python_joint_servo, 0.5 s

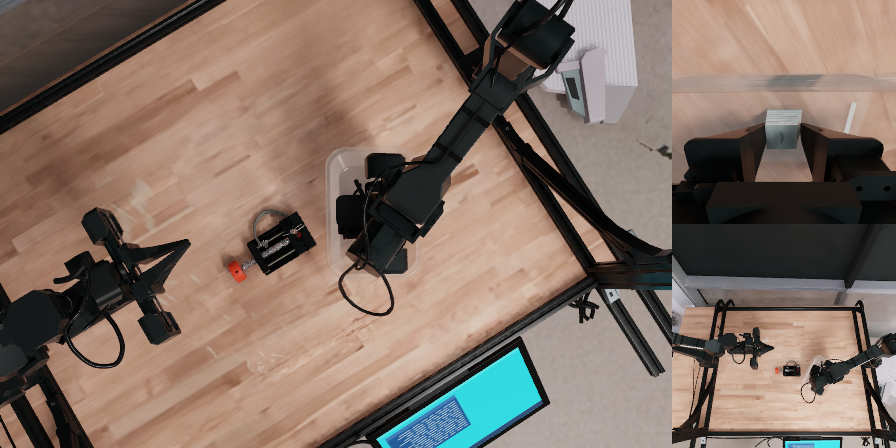R joints 23 98 54 -38 9 53, 289 94 17, 17 -10 -98, 51 86 1, 30. Camera 400 152 1180, -4 -7 -100, -86 52 0
arm.servo_j([0.395, 1.718, 0.934, -0.664, 0.149, 0.920])
arm.gripper.move(0.030)

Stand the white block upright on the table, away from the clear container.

arm.servo_j([0.392, 1.610, 1.100, -0.937, 0.149, 0.917])
arm.gripper.move(0.000)
